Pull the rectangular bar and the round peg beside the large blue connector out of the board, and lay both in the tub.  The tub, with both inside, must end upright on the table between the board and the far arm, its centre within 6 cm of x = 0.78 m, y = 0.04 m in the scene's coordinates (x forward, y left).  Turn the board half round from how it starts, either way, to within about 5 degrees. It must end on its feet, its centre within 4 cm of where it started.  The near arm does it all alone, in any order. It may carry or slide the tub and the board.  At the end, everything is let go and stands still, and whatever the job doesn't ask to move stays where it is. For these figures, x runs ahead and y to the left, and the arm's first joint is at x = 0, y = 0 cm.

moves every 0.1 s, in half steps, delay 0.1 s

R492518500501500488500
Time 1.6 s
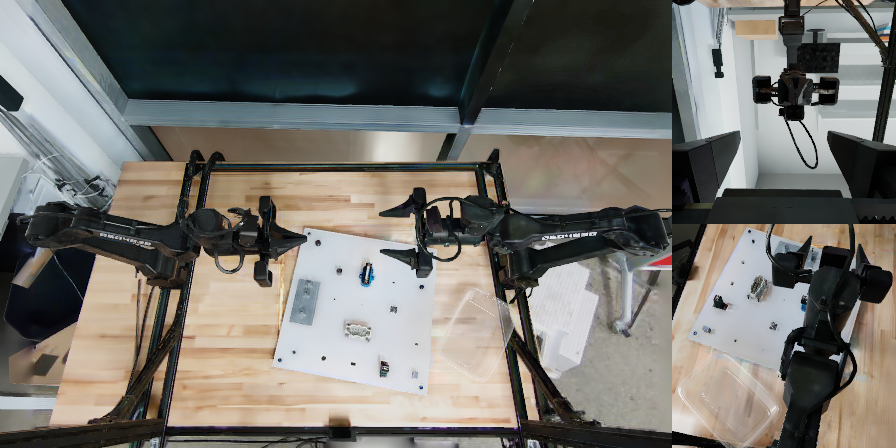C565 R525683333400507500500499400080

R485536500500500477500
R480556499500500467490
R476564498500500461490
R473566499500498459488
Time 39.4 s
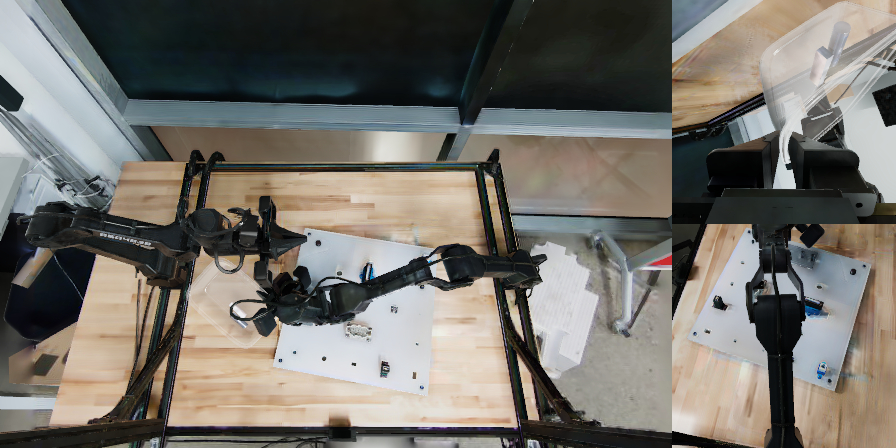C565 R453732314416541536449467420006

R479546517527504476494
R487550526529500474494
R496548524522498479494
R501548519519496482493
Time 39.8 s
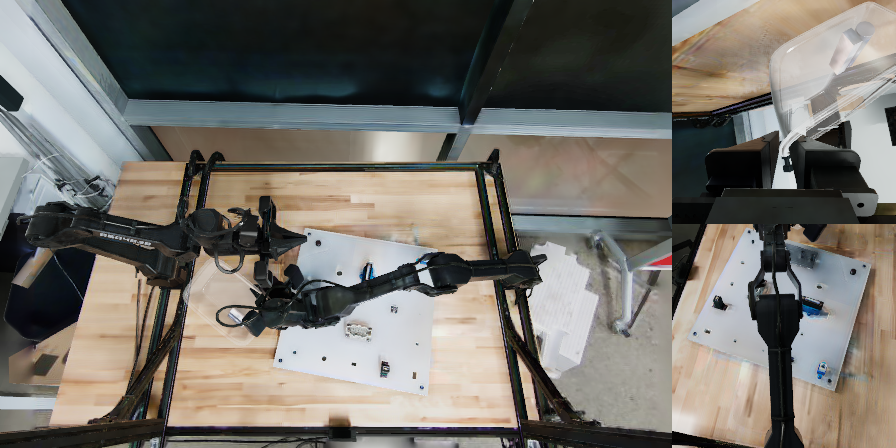C565 R449735318422543545445486418008

R504538509512496486492
R503532505509496490492
R504526501506498493511
R504522499503500495511
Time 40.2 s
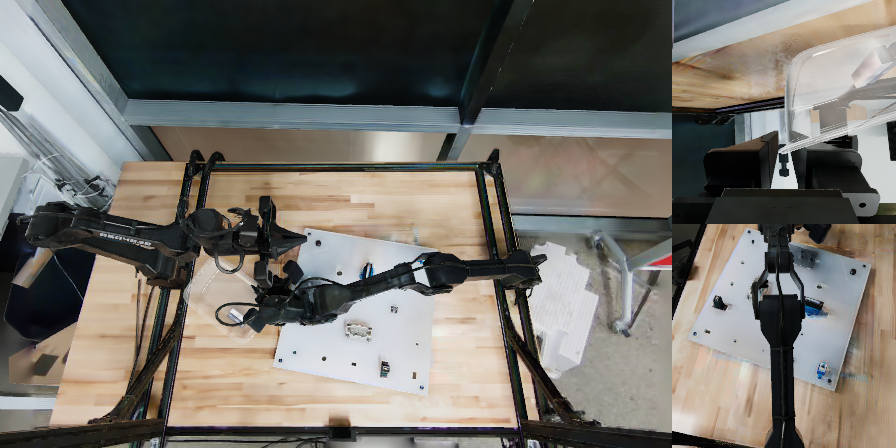C565 R449739321423544547445494416010

R504524499502500492509
R502506499
hold
R502506499
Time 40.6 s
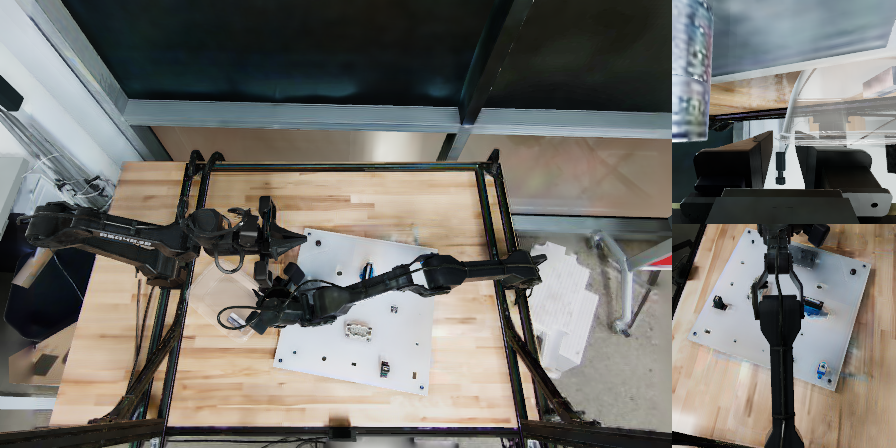C565 R450743320425547547446498416019

R501504502
R502494500506502500500
R504484501512504501500
R512480493514504503500
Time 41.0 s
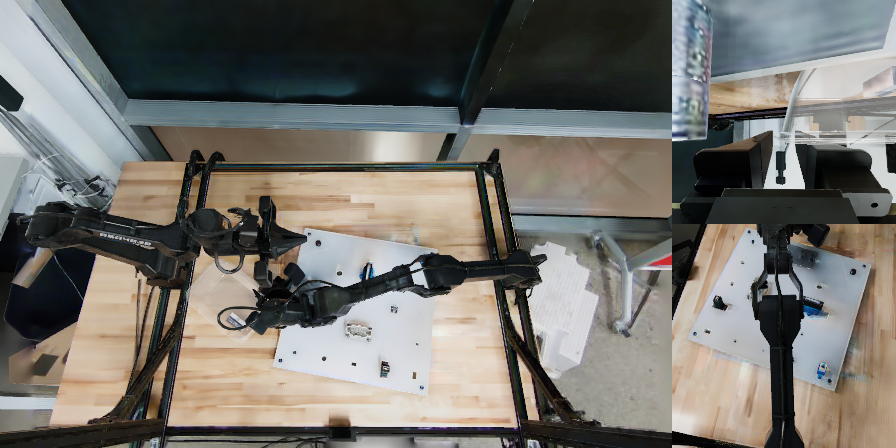C565 R450742320425546548446499416019

R521482489514502501500
R521486489508502500500
R517494492
R514498495
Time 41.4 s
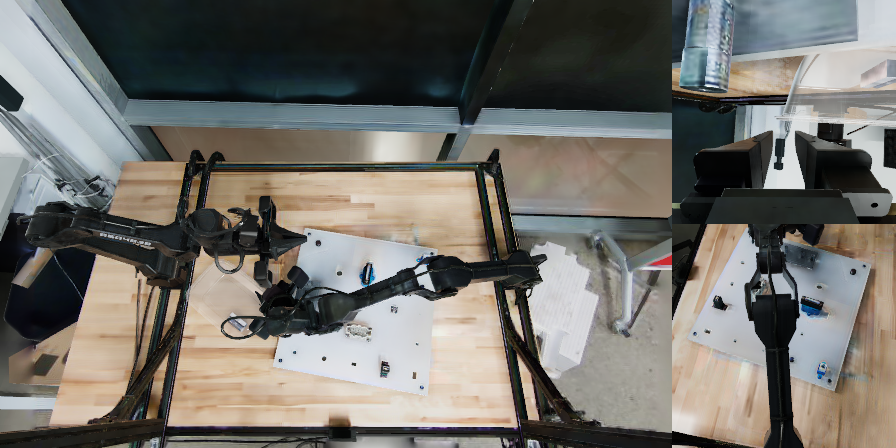C565 R453738317425541552445505416019

R511500497
R512500495
R512500495
R509500496
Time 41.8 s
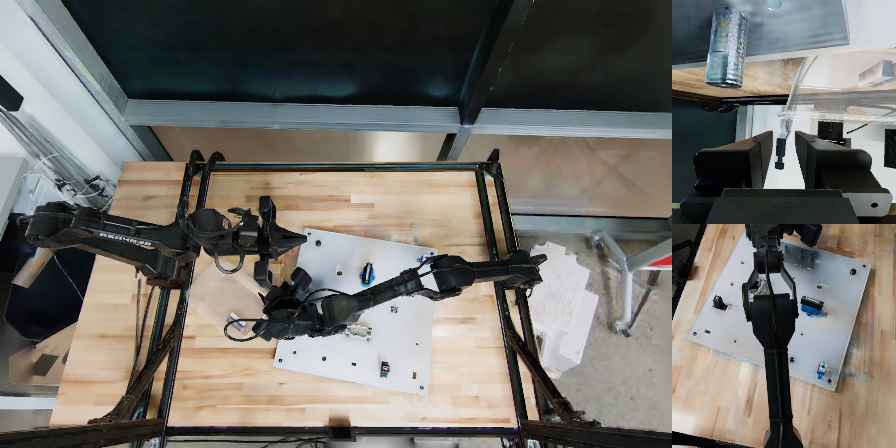C565 R455738316425541552445505417019

R504500499
hold
R503502503
hold
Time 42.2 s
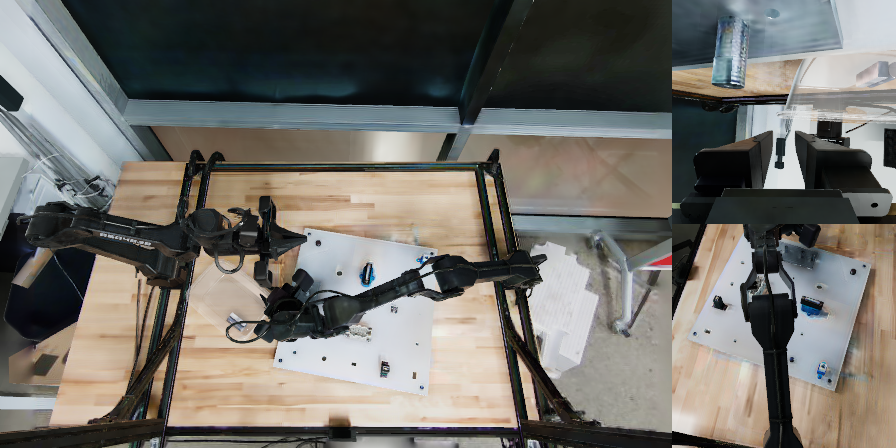C565 R456737316425541552445505417019

hold
hold
hold
R525496498491508496509
R551492494481516493509
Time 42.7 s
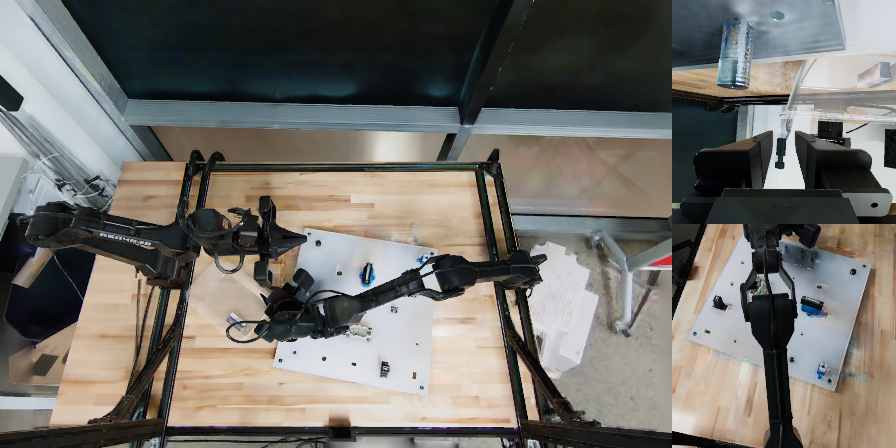C565 R457737316426542552444505417021

R567486488477520492516
R571486487476522490511
R552490490481516493507
R552490489481516493510
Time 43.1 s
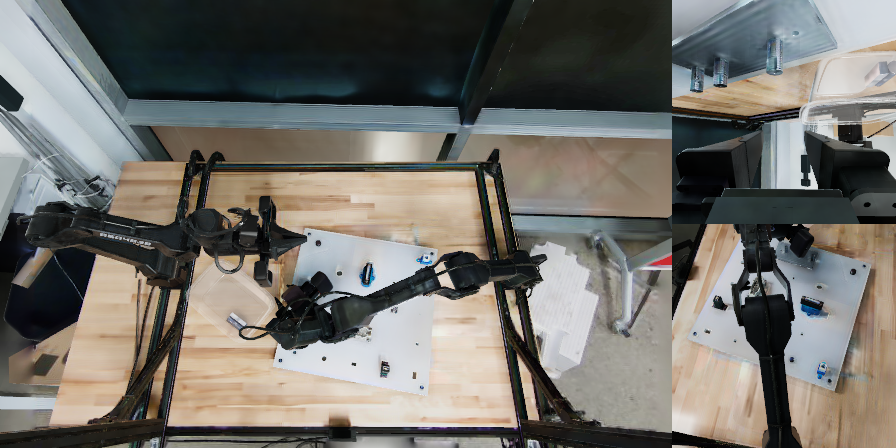C565 R469734314436553555433497426037

R562490485478518490509
R547494487484516492506
R548494483481516493508
R557494479478518490508
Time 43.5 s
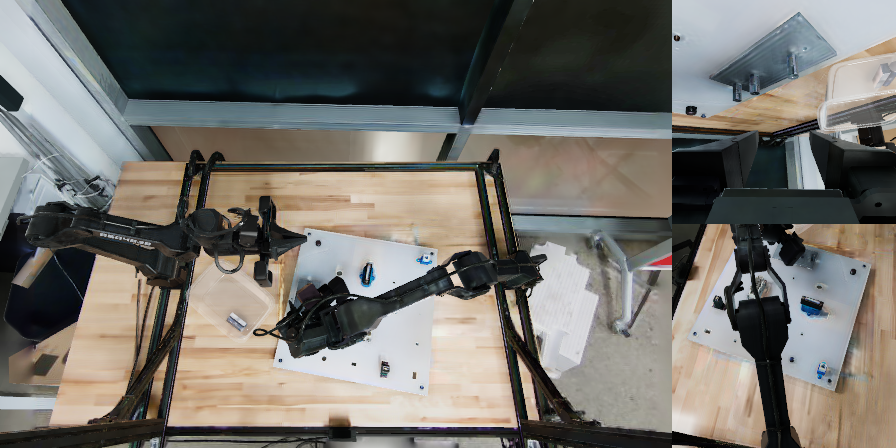C565 R479732311445563555425492435048

R546496483482516491505
R547496477482516491507
R556498473478520490506
R545500478483516494500
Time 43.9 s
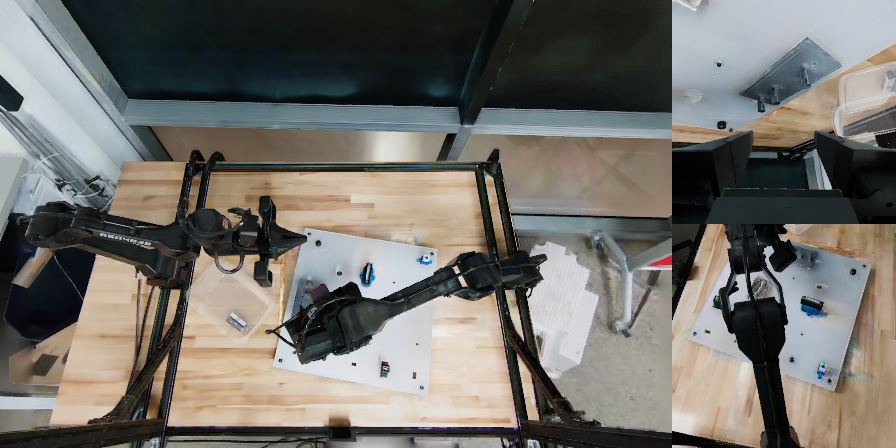C565 R489730308456573553417489446058

R545498478484514492506
R554498472478518490506
R543498478481516493500
R548498475482516491506
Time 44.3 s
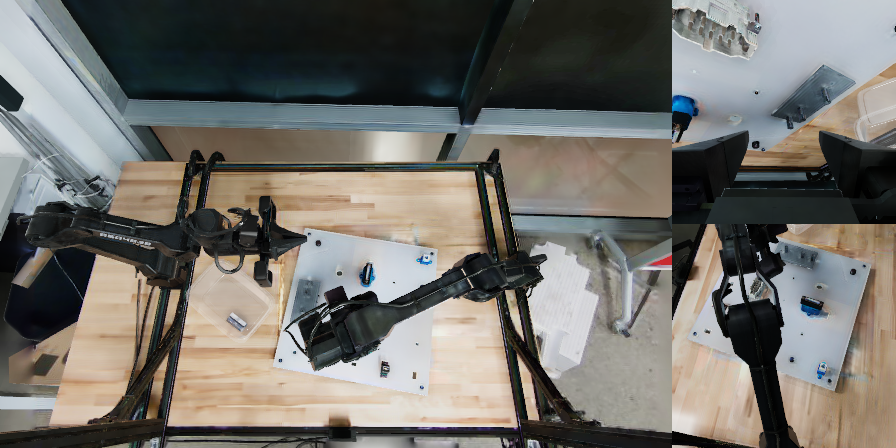C565 R500730303467582548410487459065

R555498471478518490506
R543496478483516494500
R541502477481516493505
R548502475476520490505
